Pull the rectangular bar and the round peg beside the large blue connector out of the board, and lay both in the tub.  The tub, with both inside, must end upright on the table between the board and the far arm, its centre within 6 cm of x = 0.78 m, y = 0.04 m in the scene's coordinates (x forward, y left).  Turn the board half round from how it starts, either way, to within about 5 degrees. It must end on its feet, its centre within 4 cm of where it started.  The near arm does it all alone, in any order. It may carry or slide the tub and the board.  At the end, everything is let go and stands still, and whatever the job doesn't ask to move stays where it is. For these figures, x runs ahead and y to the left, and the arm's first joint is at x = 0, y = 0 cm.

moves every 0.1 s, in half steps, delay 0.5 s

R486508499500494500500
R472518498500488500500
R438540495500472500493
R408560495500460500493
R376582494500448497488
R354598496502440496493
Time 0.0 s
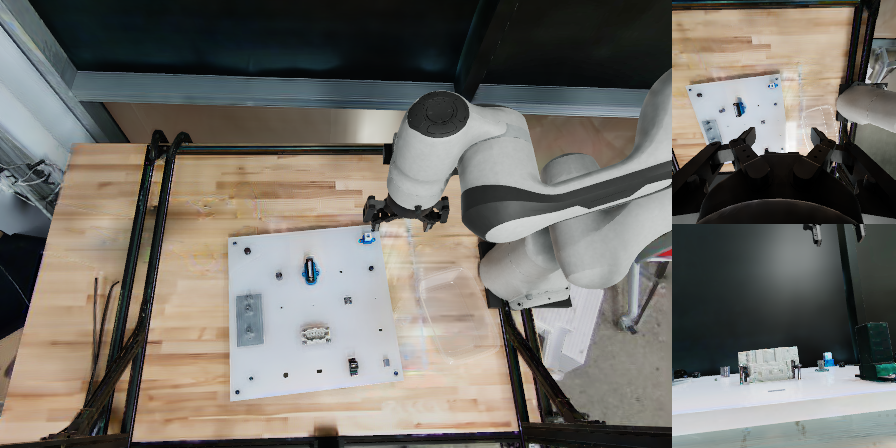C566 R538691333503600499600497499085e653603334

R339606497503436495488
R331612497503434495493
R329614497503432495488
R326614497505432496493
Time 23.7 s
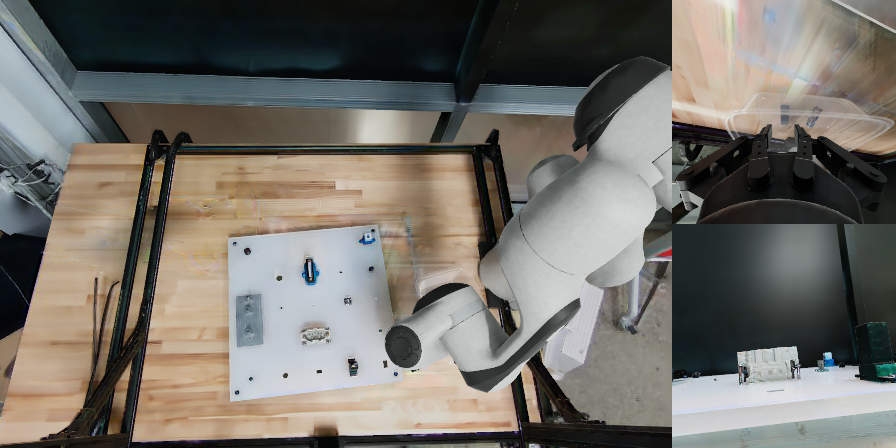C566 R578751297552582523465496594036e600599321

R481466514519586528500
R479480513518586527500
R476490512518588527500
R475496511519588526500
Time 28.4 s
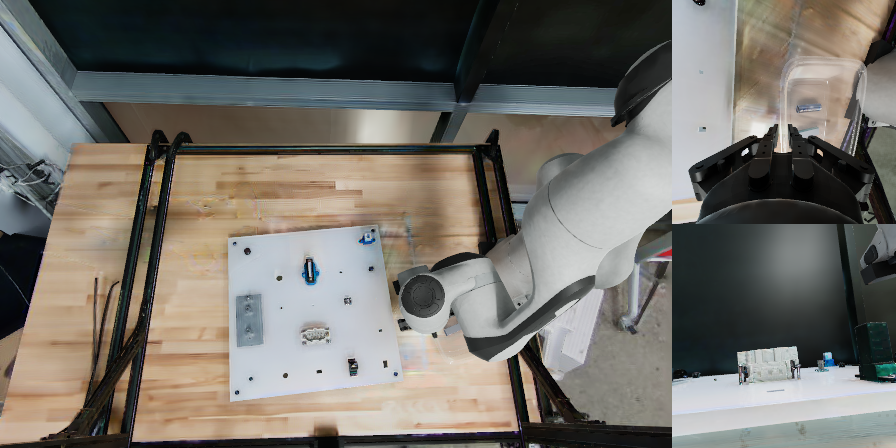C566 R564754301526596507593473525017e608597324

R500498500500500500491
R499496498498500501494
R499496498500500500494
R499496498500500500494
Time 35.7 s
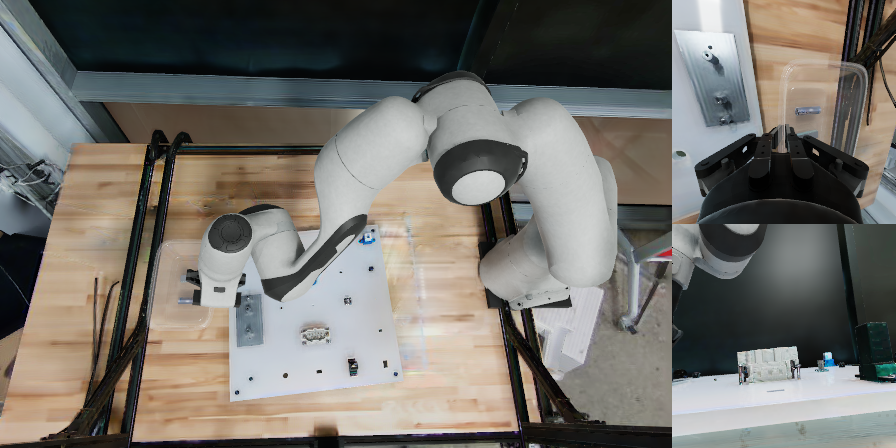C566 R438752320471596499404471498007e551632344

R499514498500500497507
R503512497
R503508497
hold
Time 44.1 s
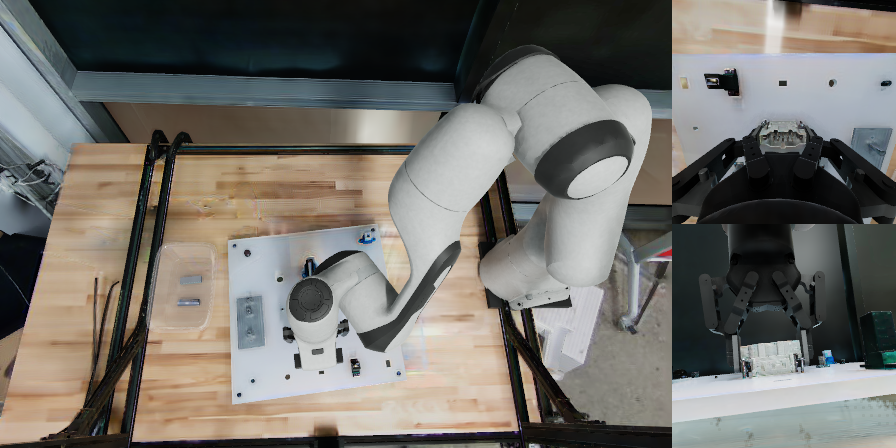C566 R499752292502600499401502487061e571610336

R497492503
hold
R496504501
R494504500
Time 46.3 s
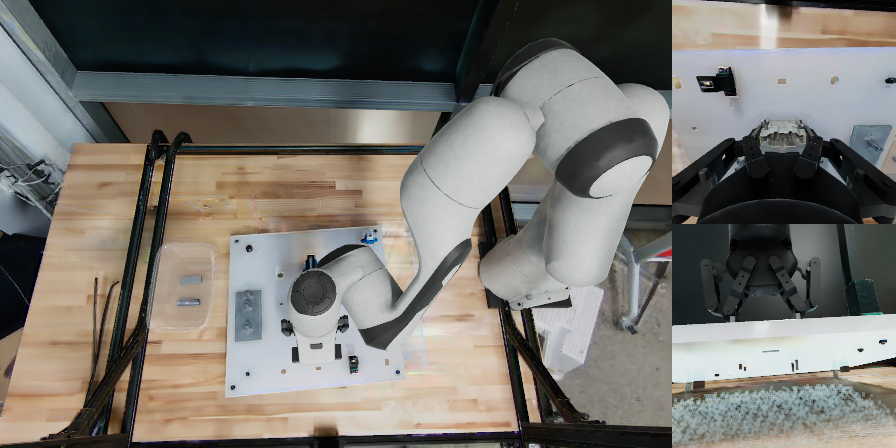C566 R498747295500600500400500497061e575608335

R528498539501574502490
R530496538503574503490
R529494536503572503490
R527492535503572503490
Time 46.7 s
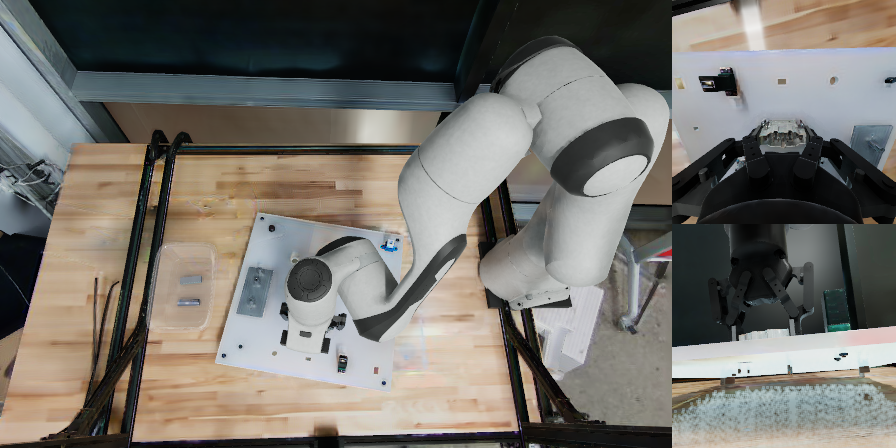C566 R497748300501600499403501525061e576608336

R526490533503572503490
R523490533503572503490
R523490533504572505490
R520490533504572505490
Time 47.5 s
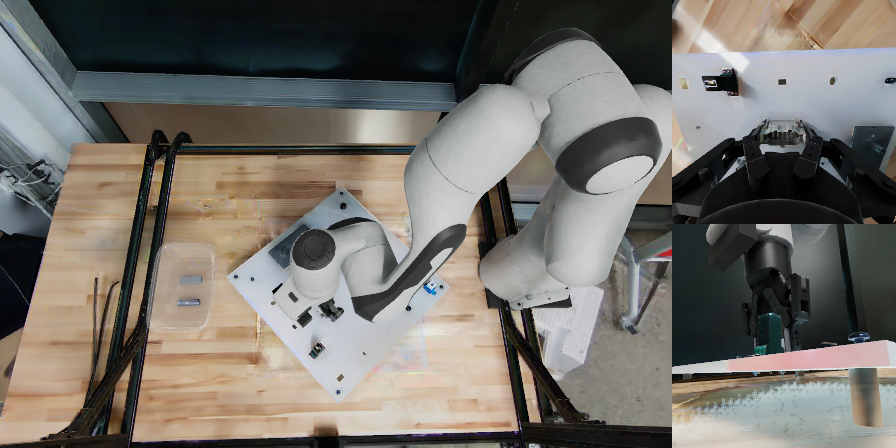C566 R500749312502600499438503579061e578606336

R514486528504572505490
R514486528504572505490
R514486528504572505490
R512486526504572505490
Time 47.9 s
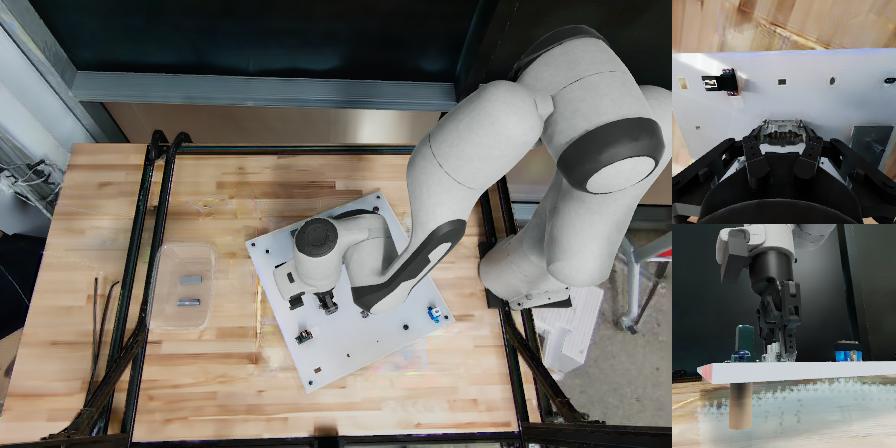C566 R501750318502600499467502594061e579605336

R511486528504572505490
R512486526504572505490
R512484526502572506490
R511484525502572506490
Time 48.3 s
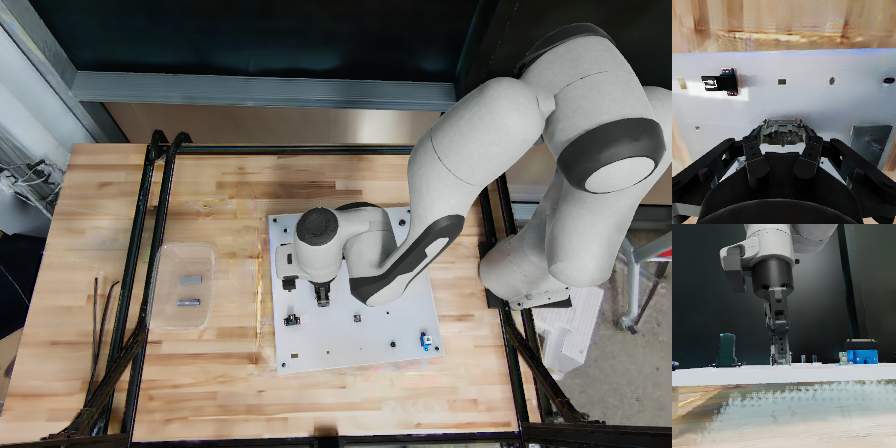C566 R501750323503600499498501600061e580605337

R510484523504572505490
R506486519503572503490
R503486516503572503490
R498486513503572503490
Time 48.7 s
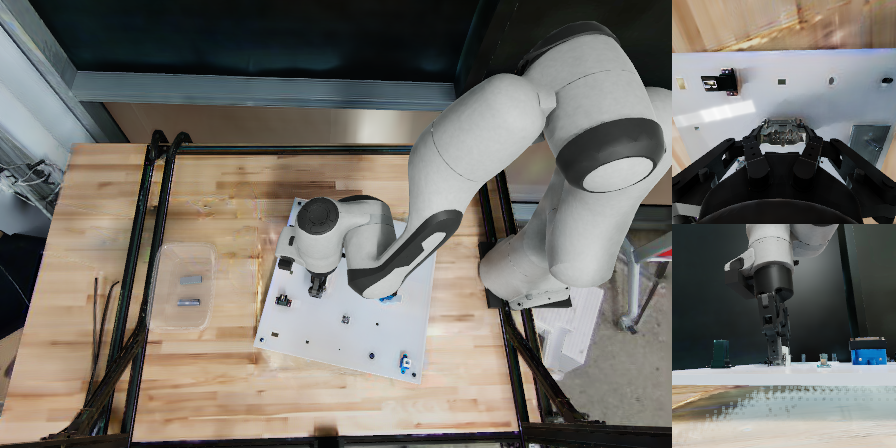C566 R502750327503600499530500595061e581605337

R492486509503572503490
R484486503503572503490
R476486500503572503490
R468486496503574503490
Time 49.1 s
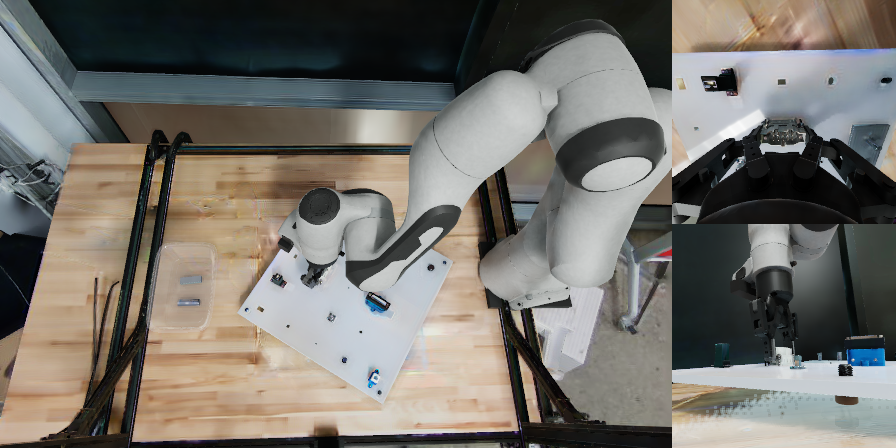C566 R502750331502600499559500581061e581605337

R461490491503574503490
R460494490503568500490
R458498488502562499490
R464502489502554499490
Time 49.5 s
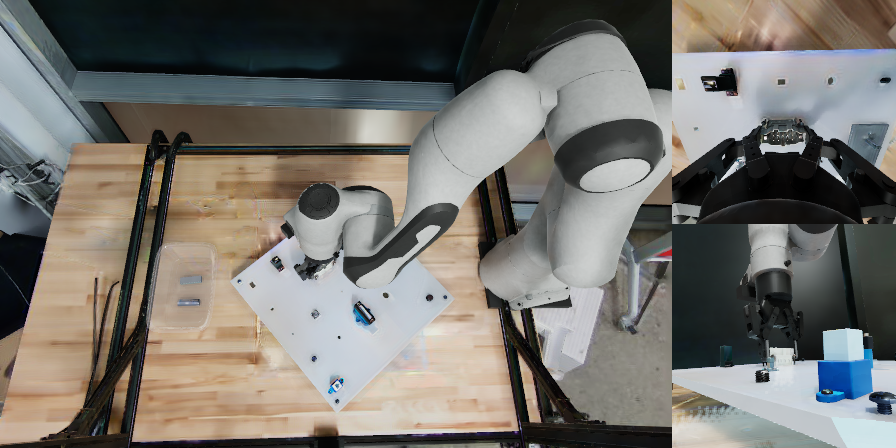C566 R500749333501600499581499559061e581605337

R468502491502546499490
R476502494502536499490
R480502496500528497490
R487500498500520497490
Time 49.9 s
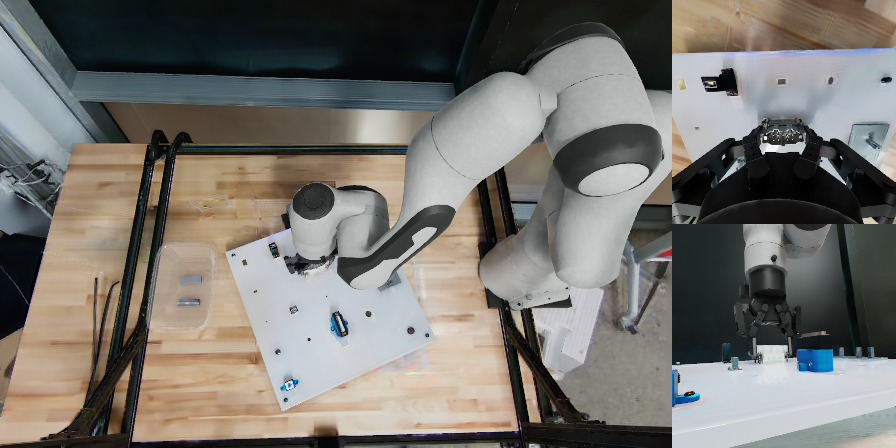C566 R496748332500600500595501531061e580605336

R490500498502516499490
R494498500502514499490
R496498498502512499490
R496498498502512499490
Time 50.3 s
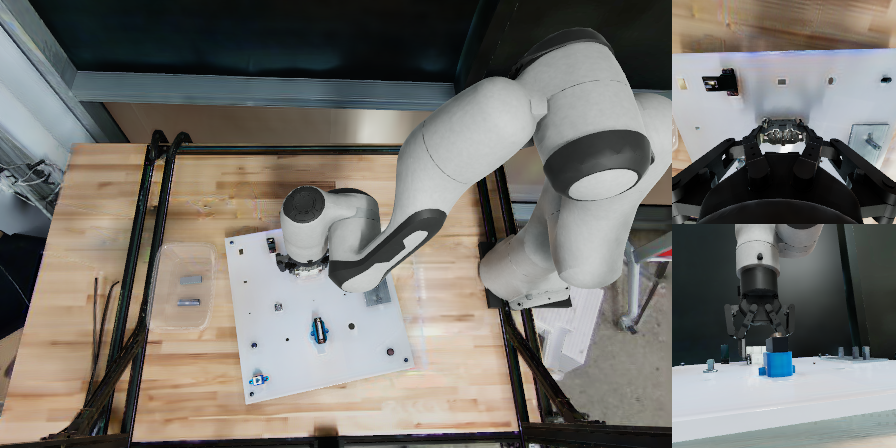C566 R492748331499600499599501516061e578606335

R496498498502512499490
R496498498502510499490
R497500500502506499490
hold
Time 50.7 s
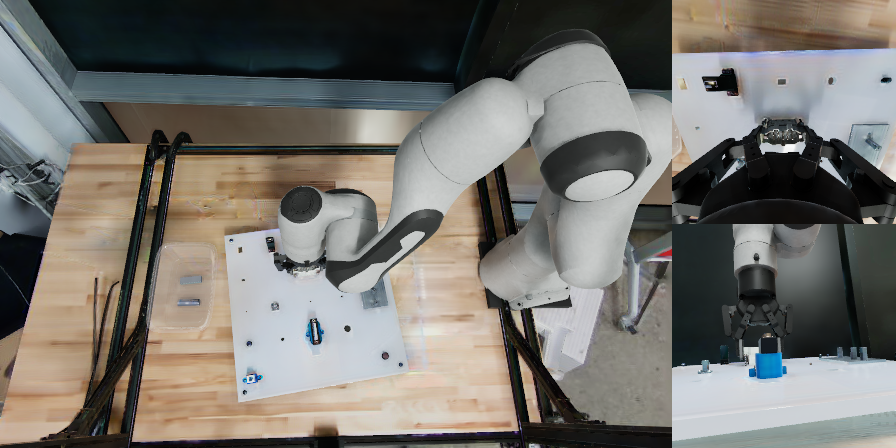C566 R492748331500600499599501515061e577607335

hold
R503502503
R503502503
R503502503
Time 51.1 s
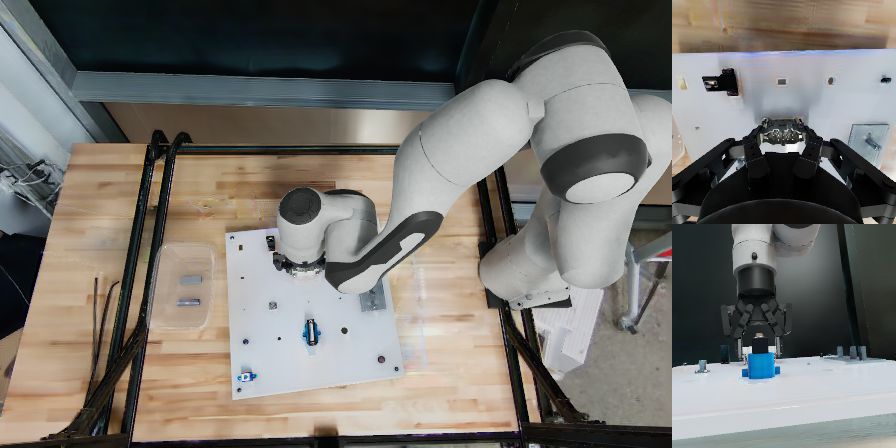C566 R491748330499600500600501510061e577607334

R503512503
R503524503
R503530503
R503534503
R501530502
R500524500
R499518498
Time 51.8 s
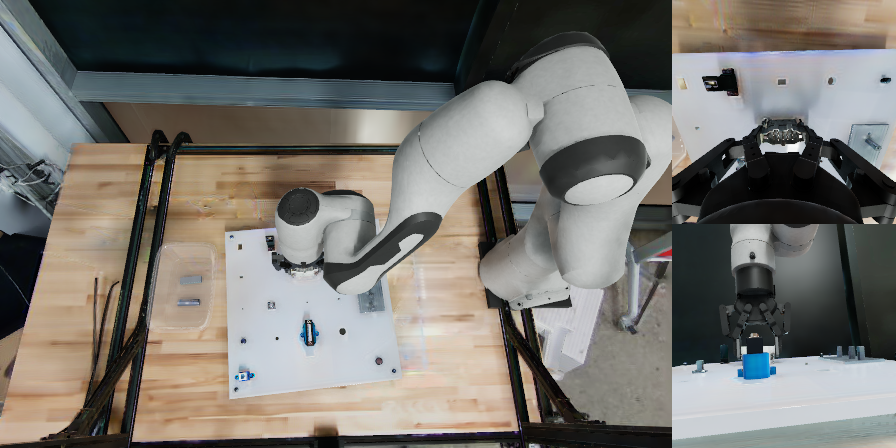C566 R491748330500600500600500509061e576607334

R499514498
R500512497500498503524
R500512497500498503524
R500512497500498503524
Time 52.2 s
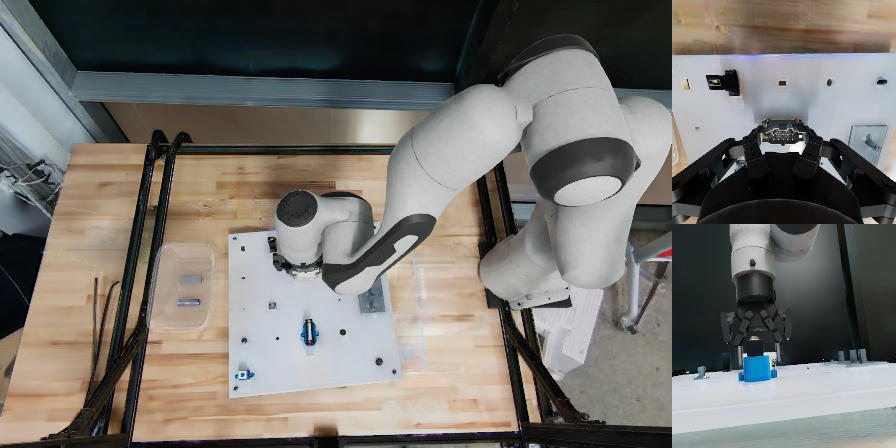C566 R491752331501600500600499509061e574608334

R500512497500498503518
R509518498500498500509
R514520498
R514520498
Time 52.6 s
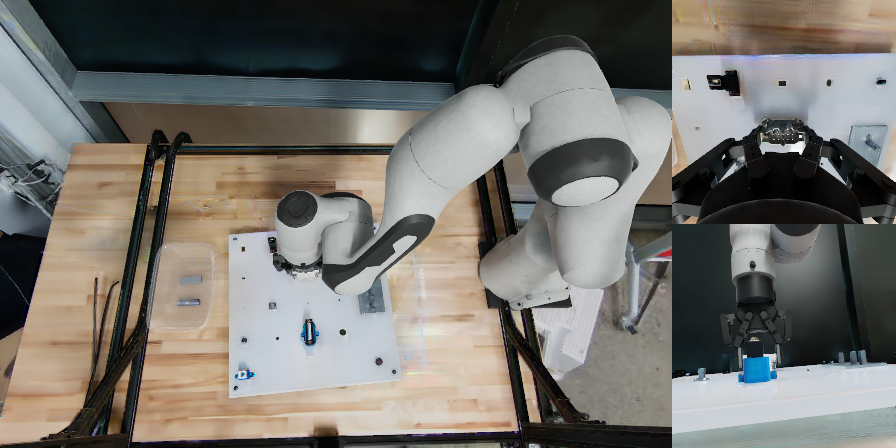C566 R491752331501600500600499508067e574609334

R513518497
R509512498
R504504499
hold
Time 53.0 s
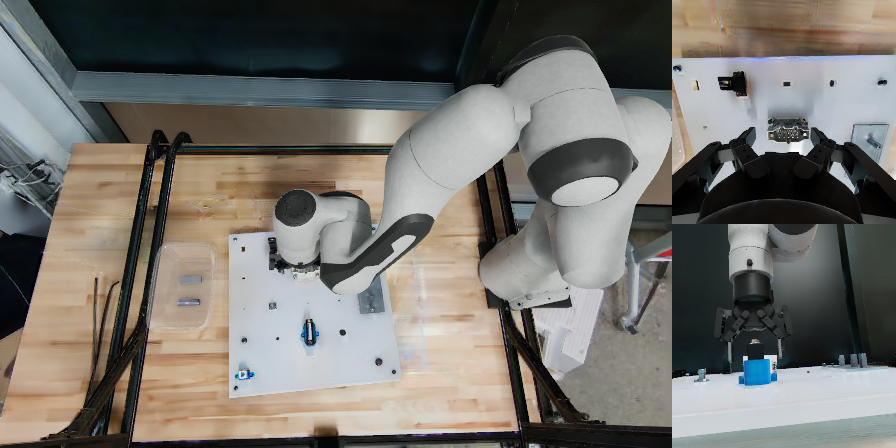C566 R490751331500600500600500508085e574609334

R498496501
R498480501
R498464501
R498426501
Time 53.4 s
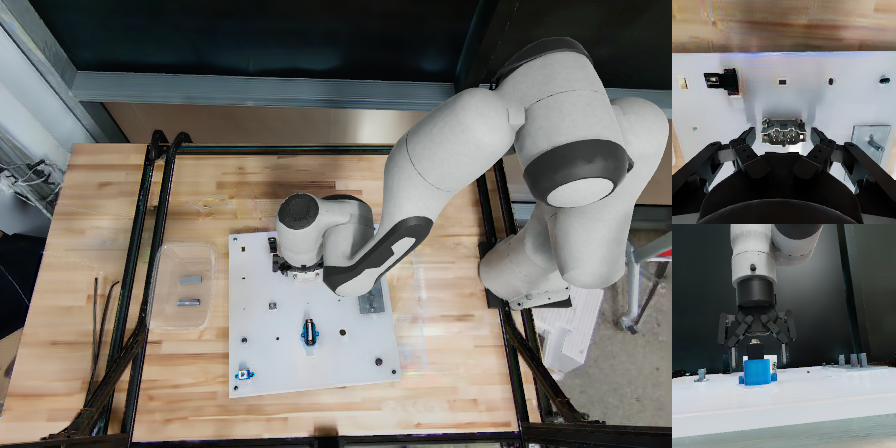C566 R491754331501600500600499509085e573609334

R501390502
R506362500
R508348501
R510368499
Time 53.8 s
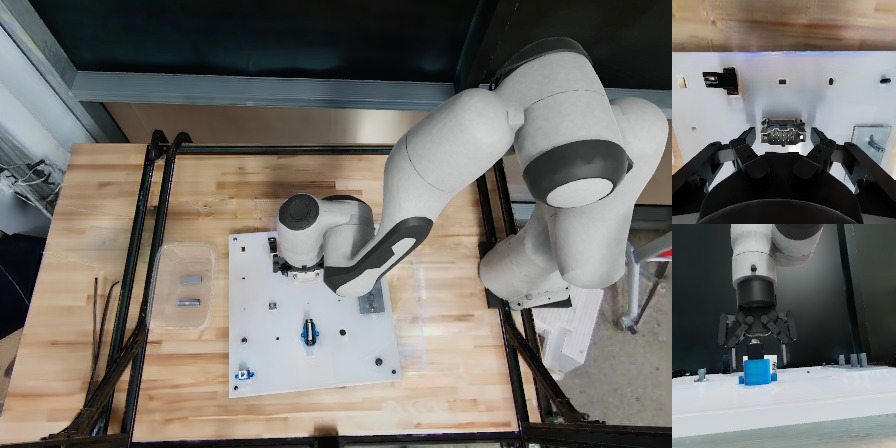C566 R491753331500600500600500509085e574608334

R511394498
R513436497496500495500
R513468497495500494500
R512488495495500494500
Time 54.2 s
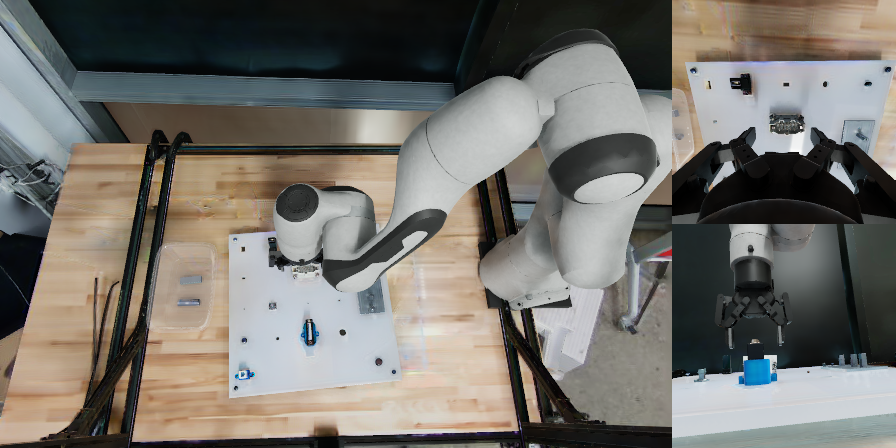C566 R490739331499600501600501509085e582604334

R512494495495498494500
R512494495495498494500
R512494495495500494500
R507494496496500495500
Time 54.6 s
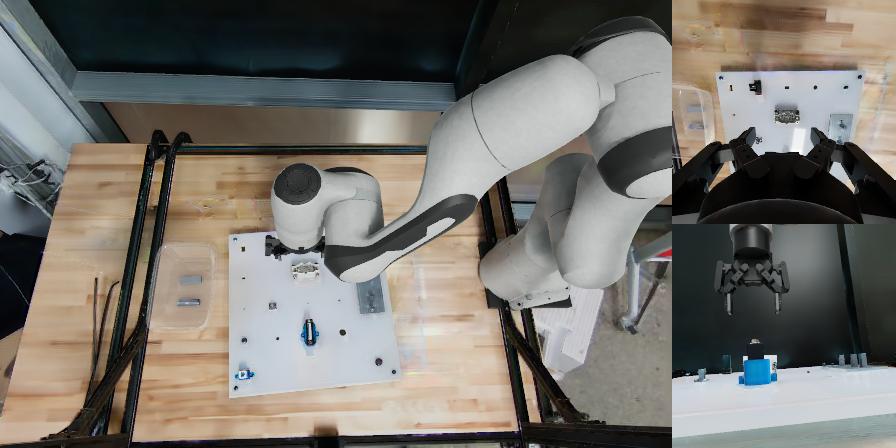C566 R490727331497600502600502509085e590600333

R502492499
R500490500
R497492500
R497496500
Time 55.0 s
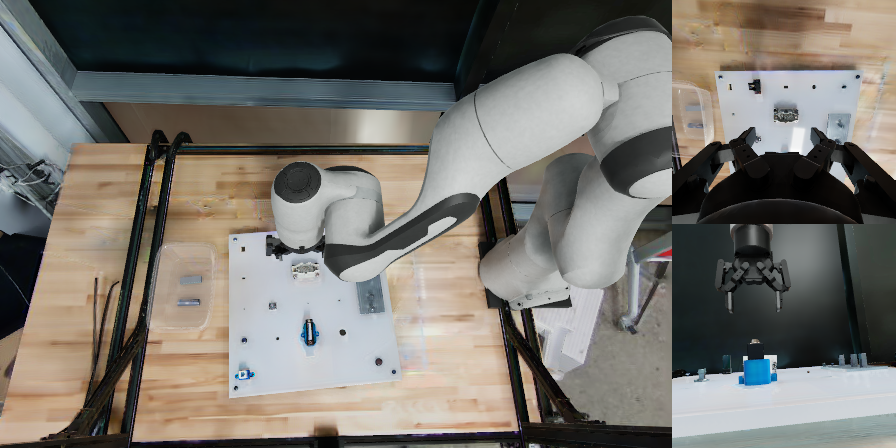C566 R491727331499600501600501510085e591600333

hold
hold
hold
hold
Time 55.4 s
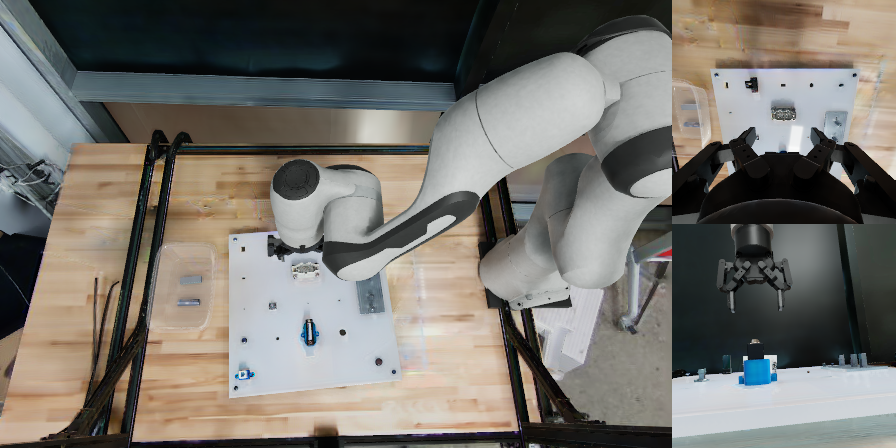C566 R491726331500600500600500510085e591600333

hold
hold
hold
hold
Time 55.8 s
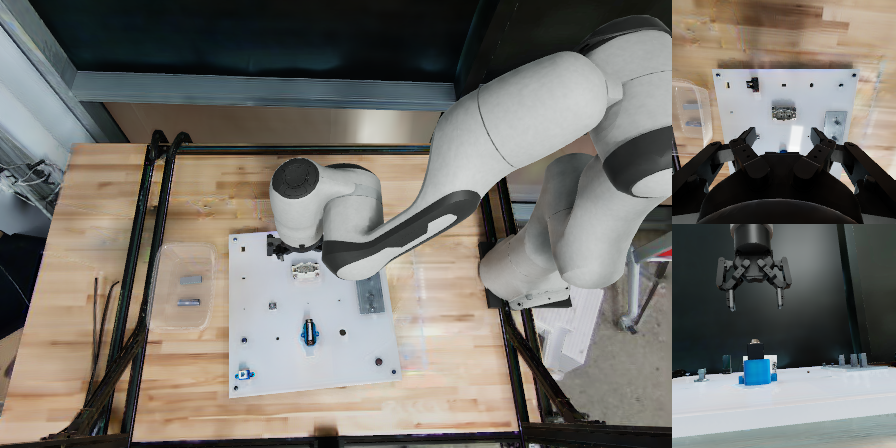C566 R491726331500600500600500510085e592600333

hold
hold
hold
hold
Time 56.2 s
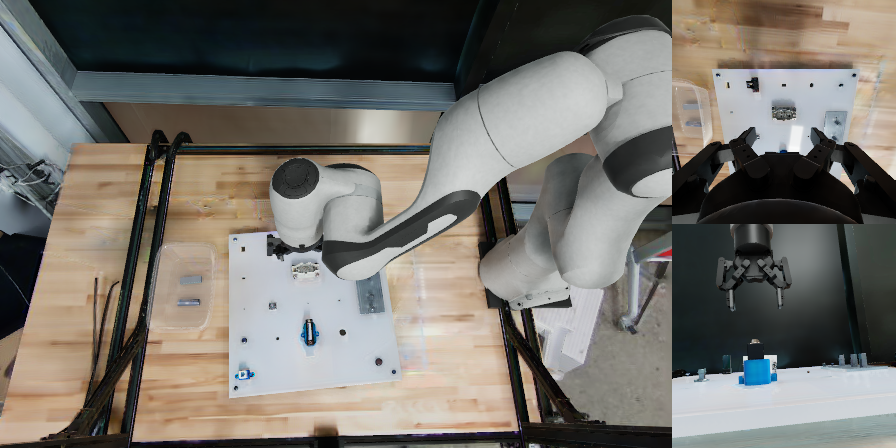C566 R491726331500600500600500510085e592600333

hold
hold
hold
hold
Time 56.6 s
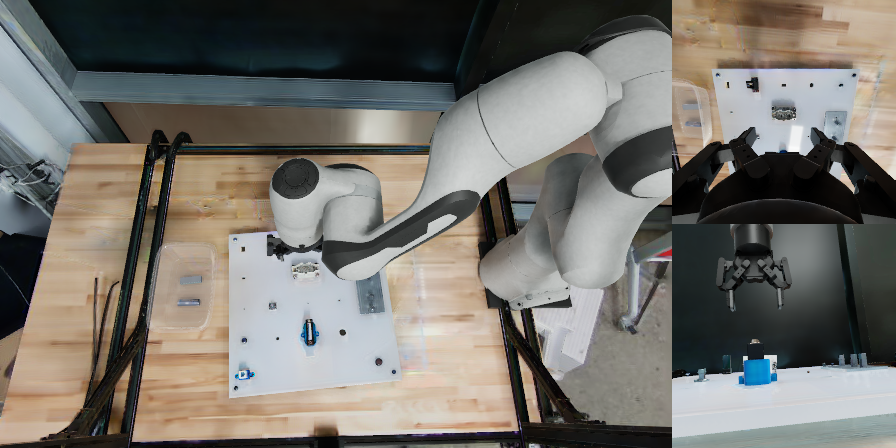C566 R491726331500600500600500510085e592600333

done
